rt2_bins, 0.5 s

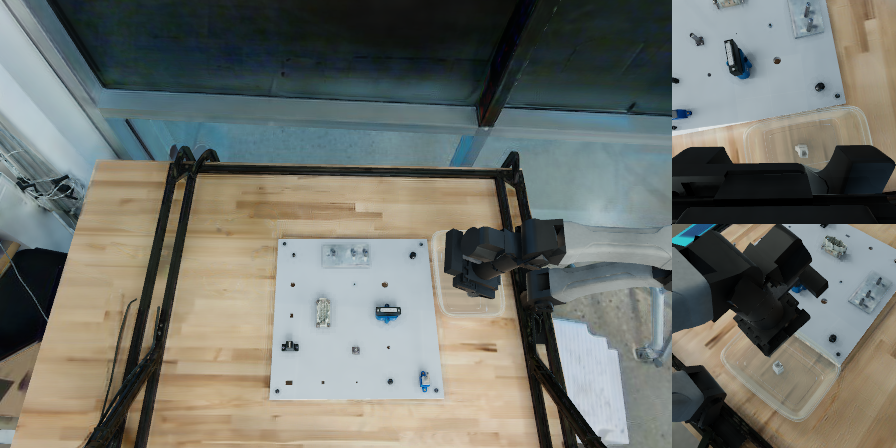R 167 -15 93, 34 -1 -94, -15 -99 -4, 49. Camera 499 298 1039, -1 -44 -90, -100 -1 2

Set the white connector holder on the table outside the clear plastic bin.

0 126 105 121 126 134 119 88
